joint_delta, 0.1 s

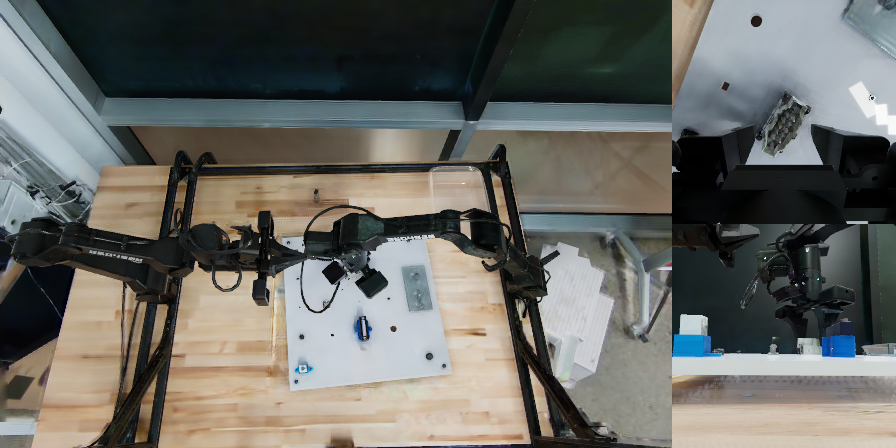R joints -4 129 109 -72 1 -40, 424 -36 58, -5 0 -100, -59 81 3, 59. Camera 479 293 1059, -1 -42 -91, -100 1 0

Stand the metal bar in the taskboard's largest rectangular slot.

R499490491509500505501
